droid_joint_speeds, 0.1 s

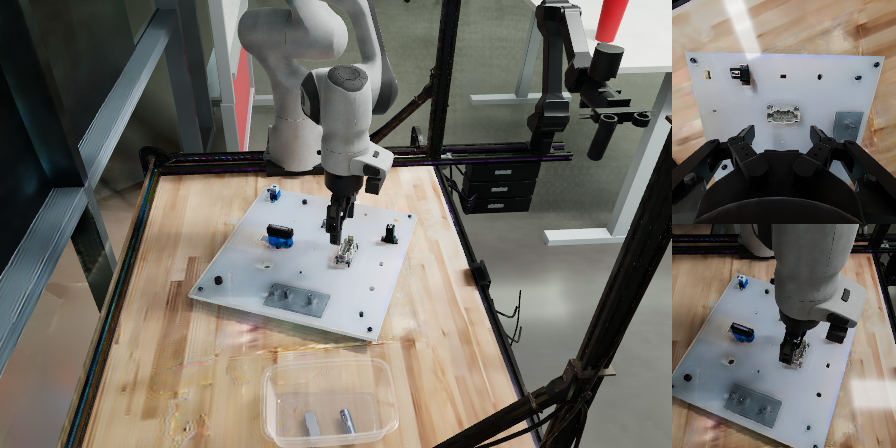R joints -16 1 28 -153 -4 153 -99, 409 86 108, 0 -2 -100, 93 -36 1, 85. Camera 1304 16 845, -78 5 -63, 7 100 0

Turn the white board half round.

[0.00, -0.01, 0.00, -0.01, 0.01, 0.00, 0.00, 0.00]
